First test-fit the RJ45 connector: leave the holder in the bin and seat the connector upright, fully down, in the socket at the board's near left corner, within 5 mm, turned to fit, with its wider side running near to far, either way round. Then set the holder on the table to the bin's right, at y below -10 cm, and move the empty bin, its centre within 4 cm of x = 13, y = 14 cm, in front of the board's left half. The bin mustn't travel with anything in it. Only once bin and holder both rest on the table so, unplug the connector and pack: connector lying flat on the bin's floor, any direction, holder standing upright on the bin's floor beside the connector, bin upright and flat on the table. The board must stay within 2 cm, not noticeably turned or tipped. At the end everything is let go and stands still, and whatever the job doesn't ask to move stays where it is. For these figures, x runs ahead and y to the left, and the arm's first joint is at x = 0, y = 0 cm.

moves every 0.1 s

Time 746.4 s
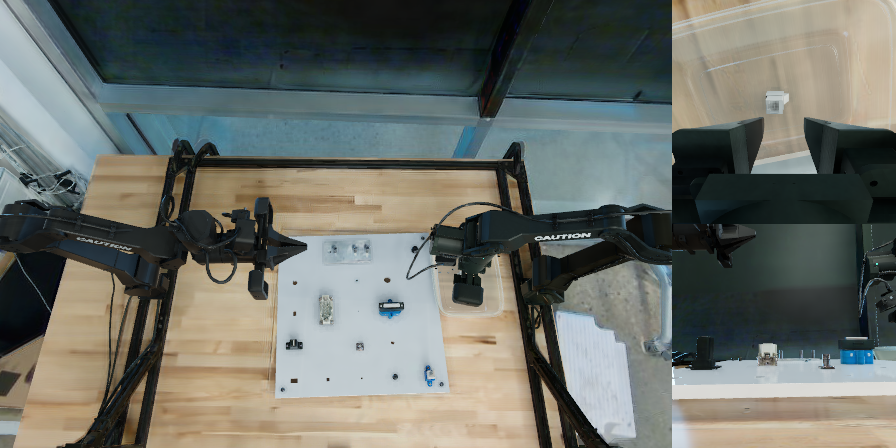C565 R575750332504600499480500402035

R505512504
R505513505
R504510504
R504508503
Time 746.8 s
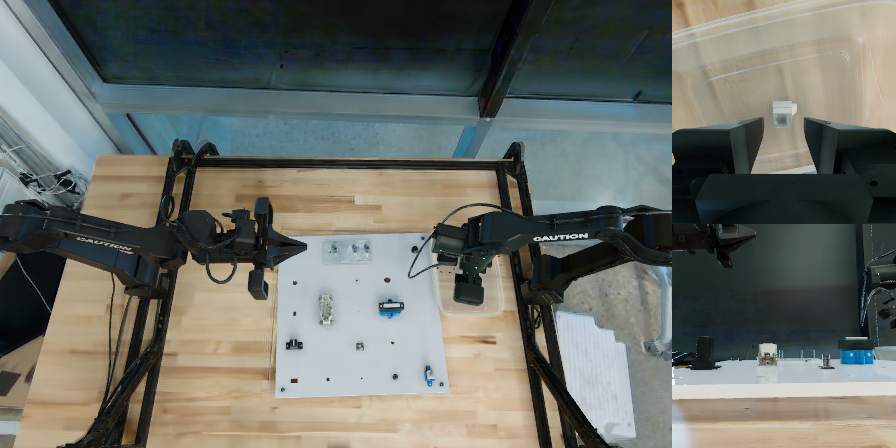C565 R577755334504600499480500402035

R502507502
R500507501
R499506500
R500506500
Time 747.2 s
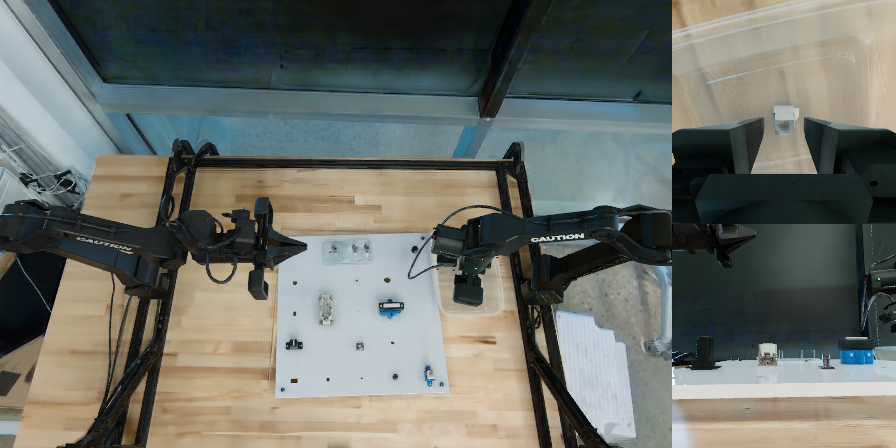C565 R577757334503600499480500402035

R500506500
R500505500
R500502500500500500465
R500500500500500500465
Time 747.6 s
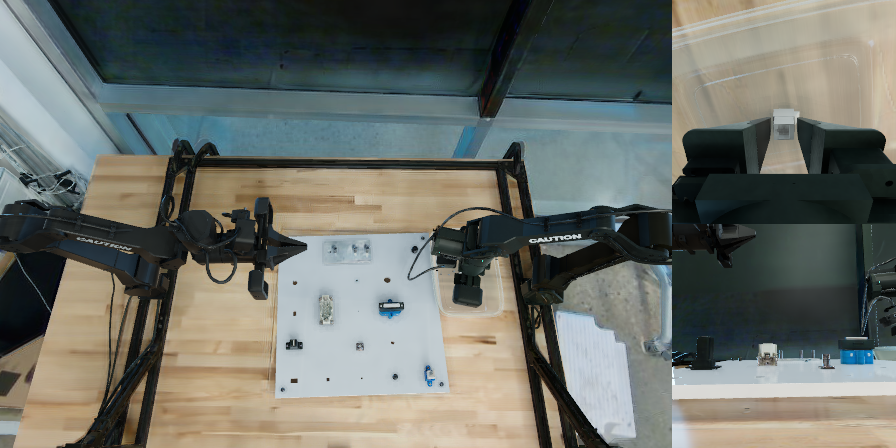C565 R577759334503600499480500402020

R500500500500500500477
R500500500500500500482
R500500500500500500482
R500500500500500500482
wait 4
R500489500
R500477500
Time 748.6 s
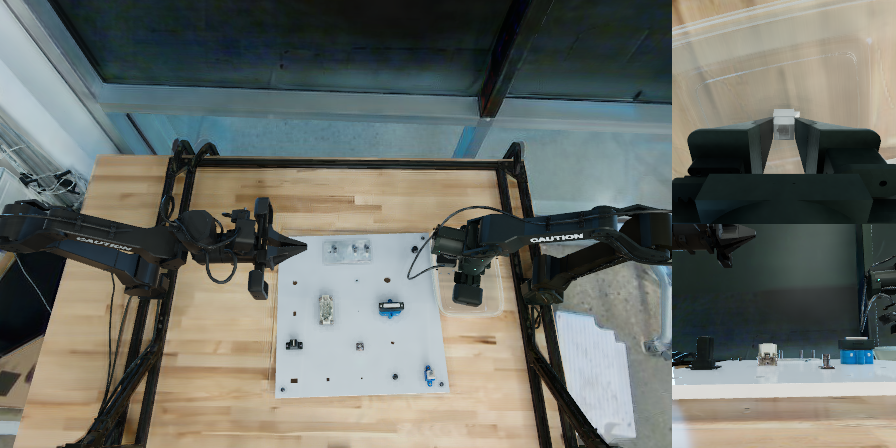C565 R577756334503600499480500402018

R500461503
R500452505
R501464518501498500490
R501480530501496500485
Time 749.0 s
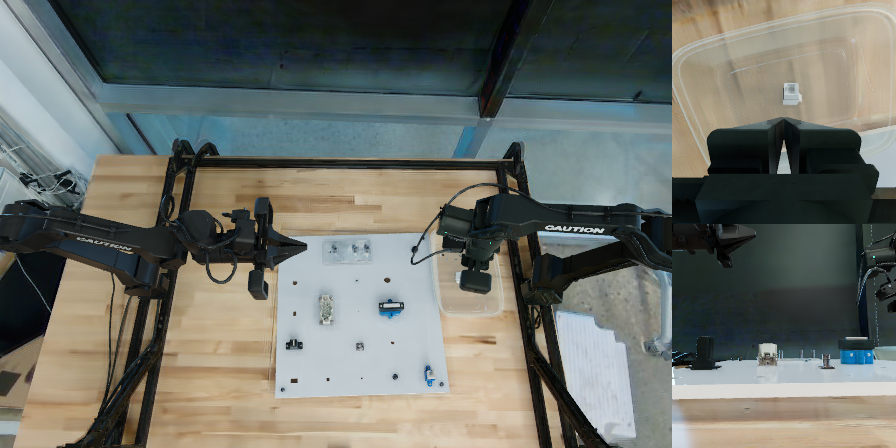C565 R577742339504600499481500402000

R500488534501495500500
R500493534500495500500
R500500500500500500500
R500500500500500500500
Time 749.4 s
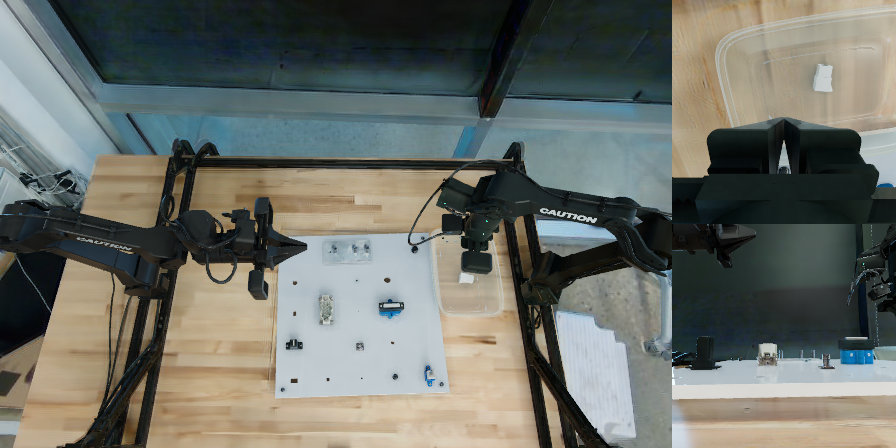C565 R577740346504600499485500401000

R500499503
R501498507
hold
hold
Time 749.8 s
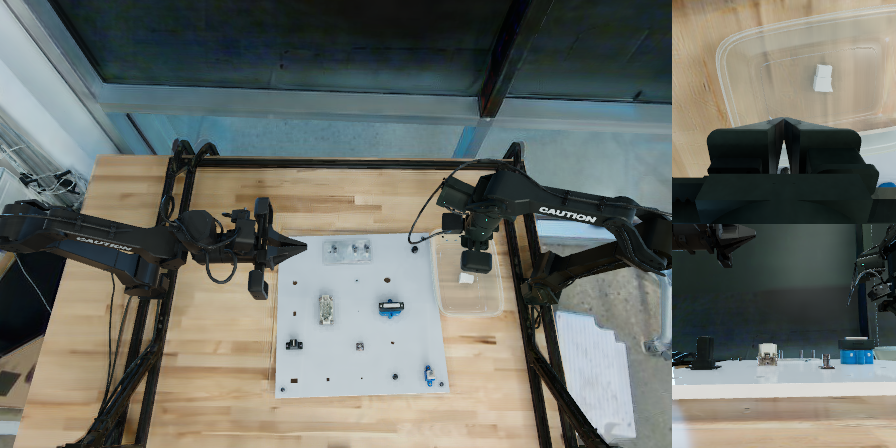C565 R577739347504600499486500401000

hold
hold
R502506492500502500534
R505511484500503500534
R507516479500504500525
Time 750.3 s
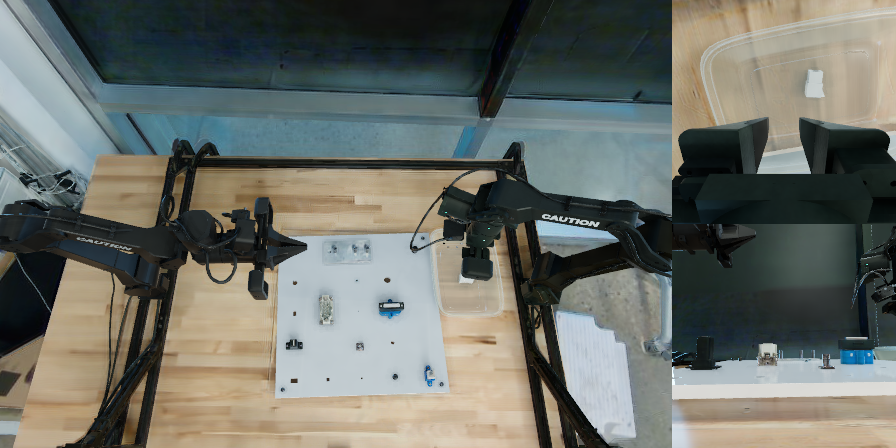C565 R578742343504600499483500401029

R507516478500504501507
R507519479500504501500
R506521481500504501500
R503523487
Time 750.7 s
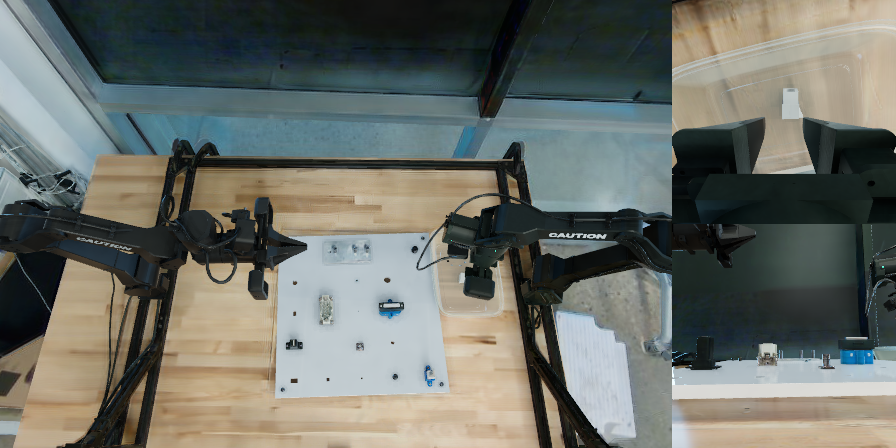C565 R581750335503600500478500402033

R502522493
R501516497
R500513499
R499512500
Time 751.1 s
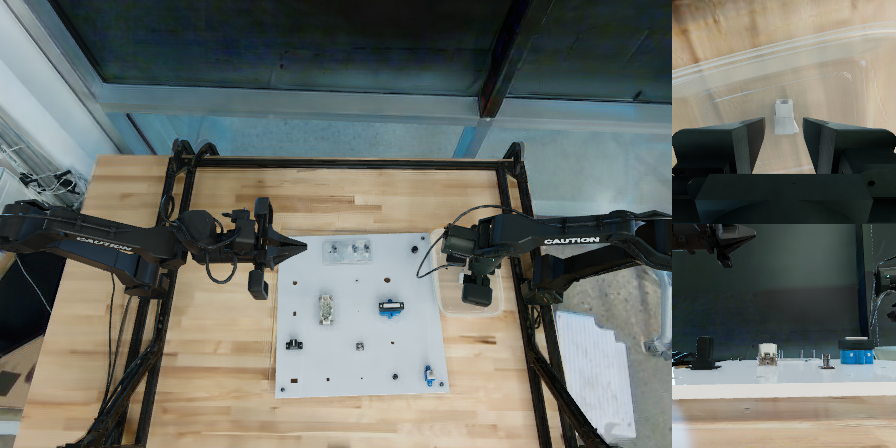C565 R582757334503600500478500402033

R500511500
R500509500
R500506500
R499505500
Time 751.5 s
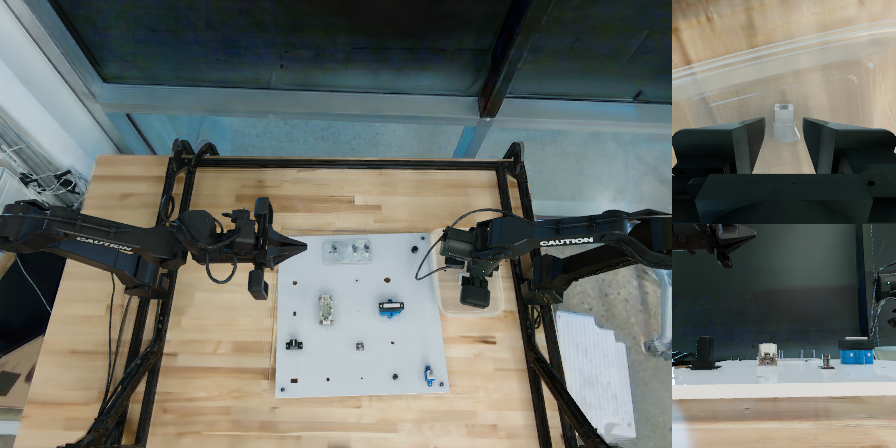C565 R582760334503600500478500402033

R500506500
R500506500
R500506500
R500504500
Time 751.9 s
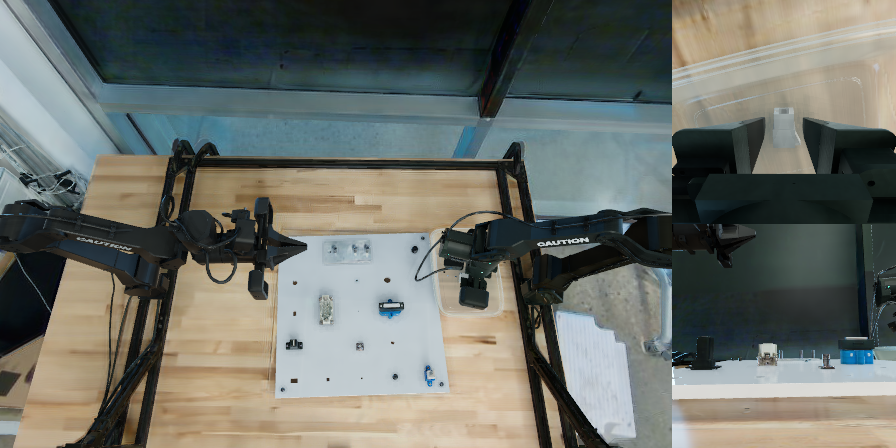C565 R582762334503600500478500402033

R500502500500501500467
R500501500500501500467
R500500500500500500479
R500500500500500500482
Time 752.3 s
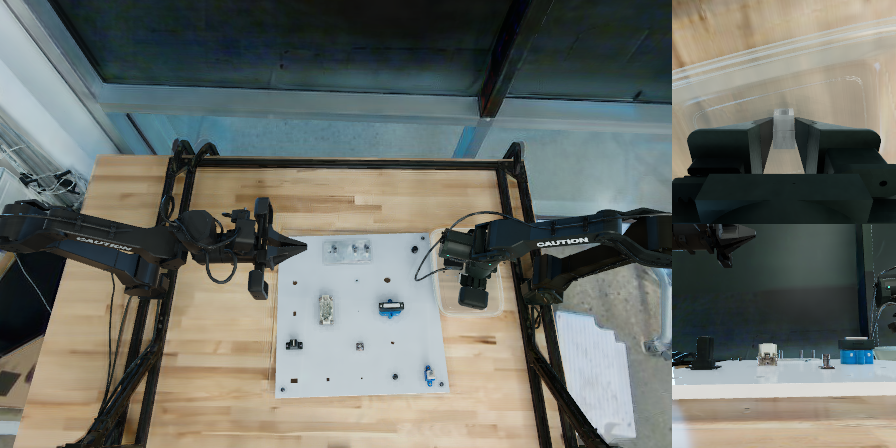C565 R582762334503600500477500403018

R500500500500500500482
R500500500500500500482
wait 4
R501488500
R501475500
R500458501500501500490
R499448503500502499490
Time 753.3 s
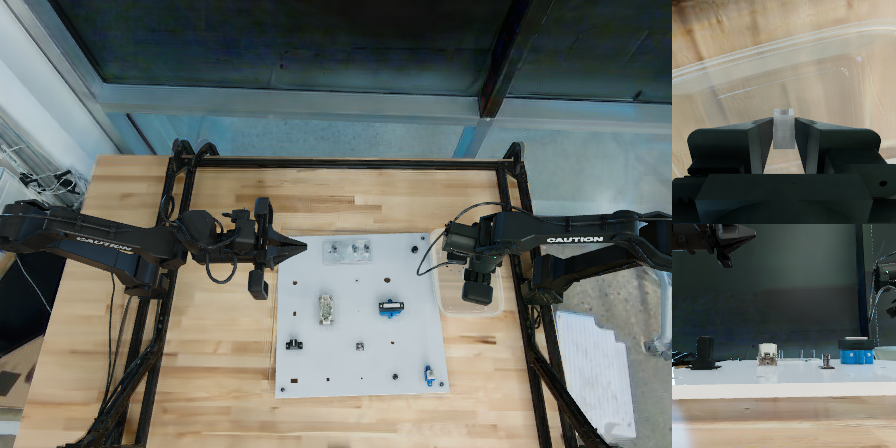C565 R581751334503600500476500403018

R491459514500509500490
R484476524500516500490
R487490519500513501490
R487496519500513501490
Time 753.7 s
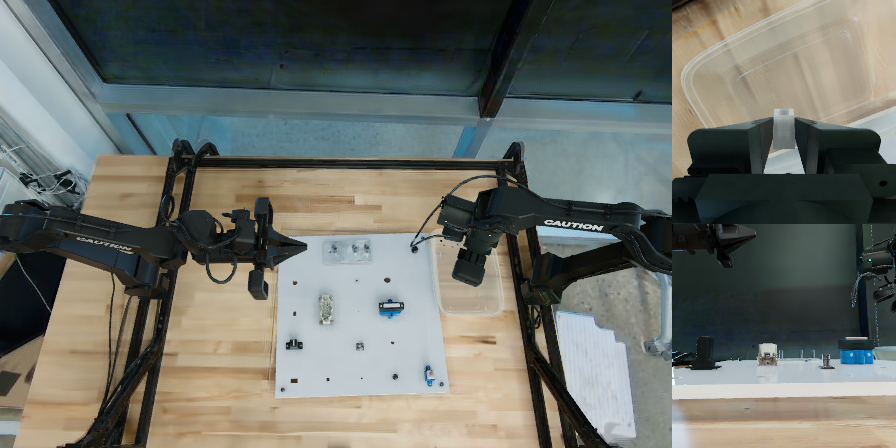C565 R577742341503600499460500408018

R483500526500516500490
R486499520500512500490
R487499520500513500490
R483499525500517500490
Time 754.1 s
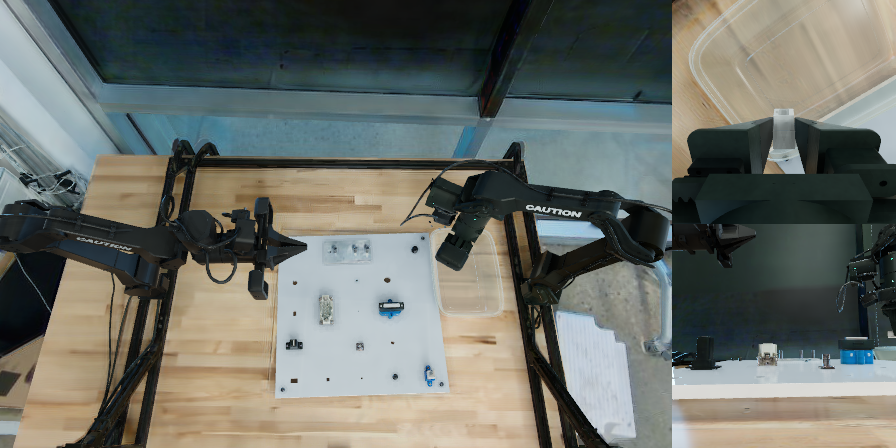C565 R571742350503600498443500418018

R487500519500513501490
R486499519500513501490
R484500526500516500490
R487499520500513500490
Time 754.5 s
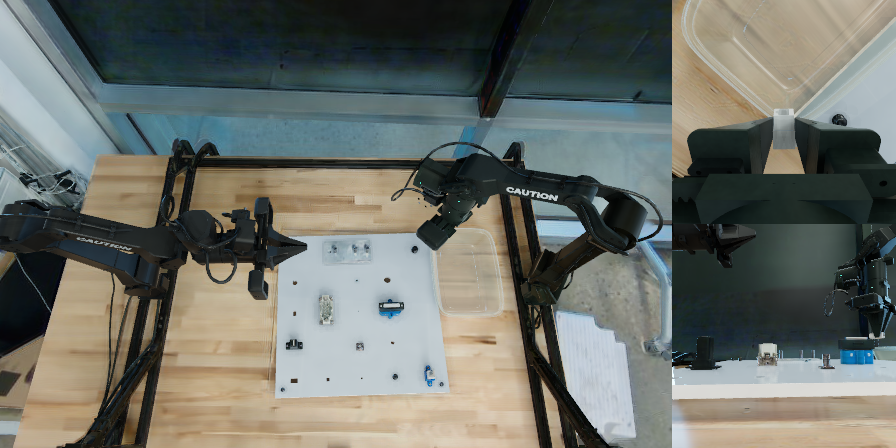C565 R565742359502600498427500431018

R487500520500513500490
R483501525500516500490
R487500520500512501490
R487503519500513501490
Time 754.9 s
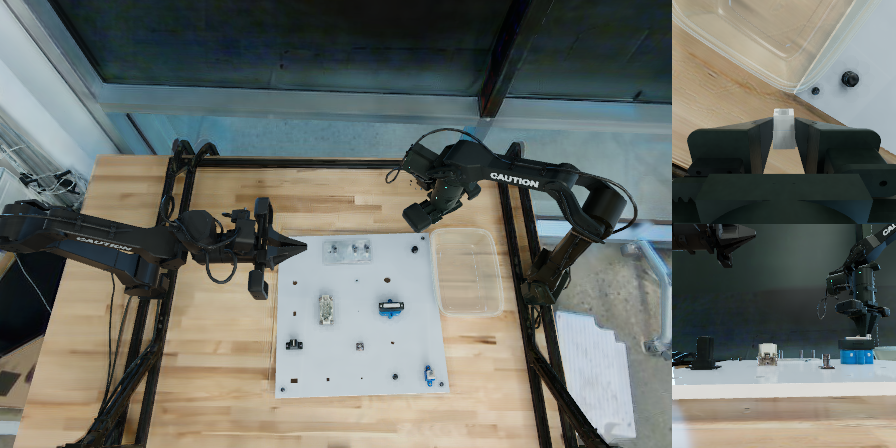C565 R560743366502600498416500445018

R483505525500516501490
R488504519500513500490
R488505519500513500490
R484509524500516500490
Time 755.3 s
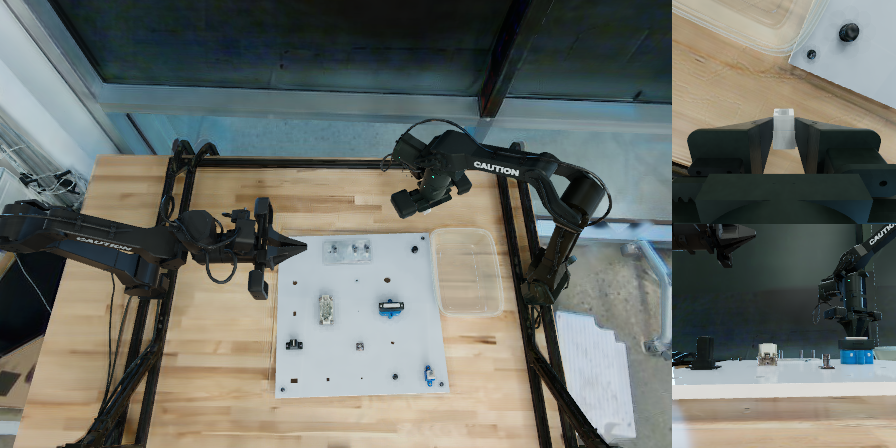C565 R554745375501600497407500462018

R488506519500513501490
R489507518500513501490
R484509524500516501490
R488506519500513500490
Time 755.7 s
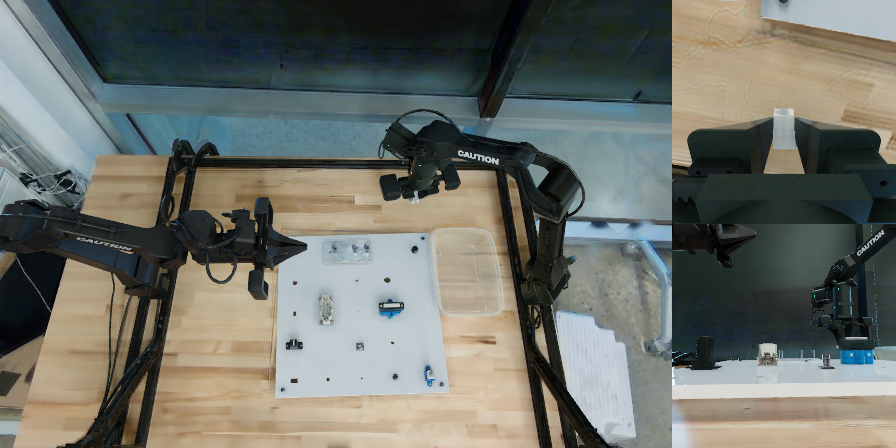C565 R550748382501600498402500480018

R490511515500510500490
R490516515500509500490
R490517516500510500490
R495509510500506500490
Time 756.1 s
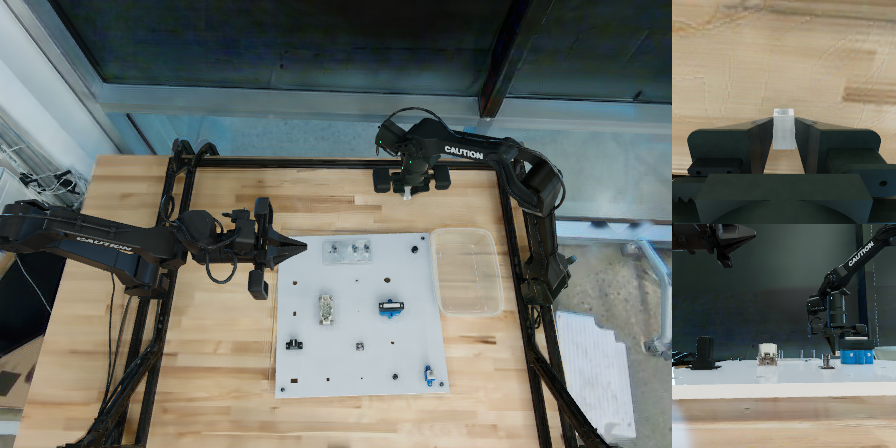C565 R546754388501600497400501495018

R497509504
R499512502
R499513502500501500490
R499510501
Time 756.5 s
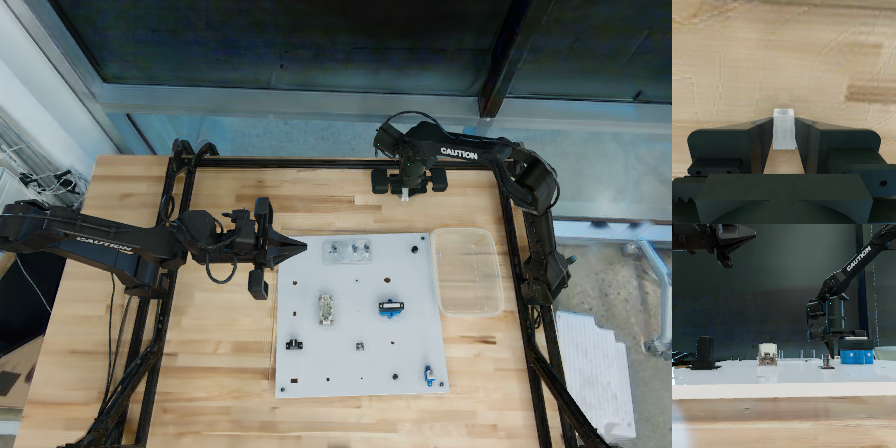C565 R545759389500600497400500496018

R499508501
R500505500
R500504500
R500506500
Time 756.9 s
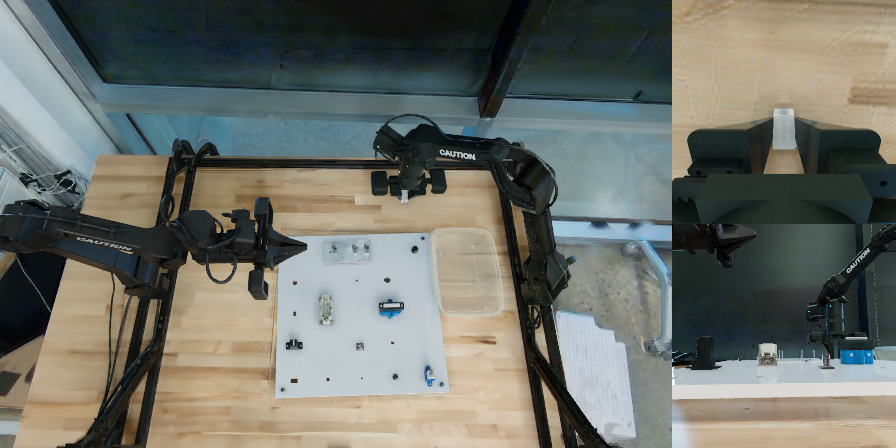C565 R545761389500600497400500496018

R500507501
R500506500
R499503500
hold
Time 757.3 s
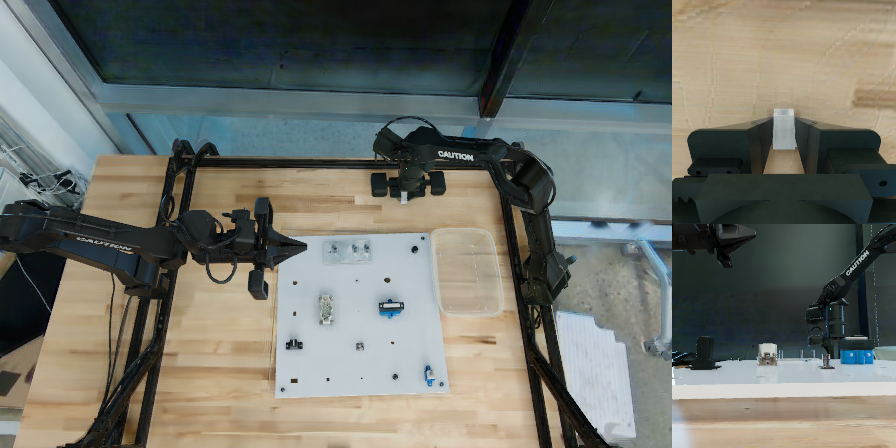C565 R545763389500600497400500496018

hold
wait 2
R500500500500501500516
R500500500500501500516
R500500500500500500514
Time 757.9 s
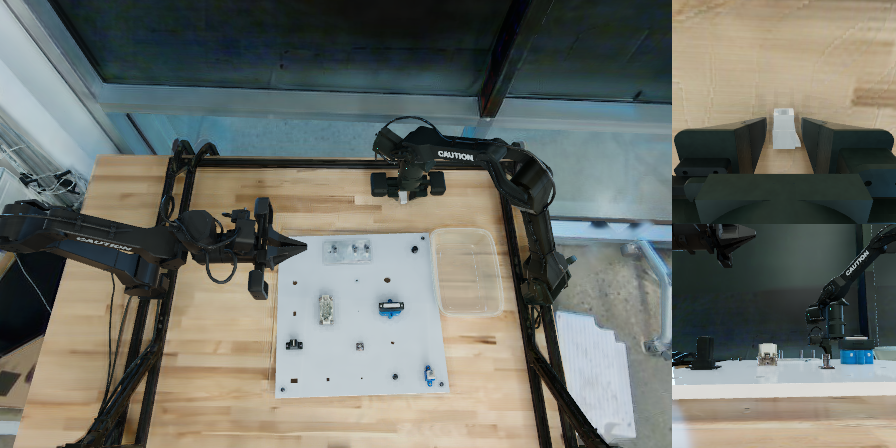C565 R545763389500600497400500497031

hold
hold
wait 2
R500497500507500501500
R500495501514501501500
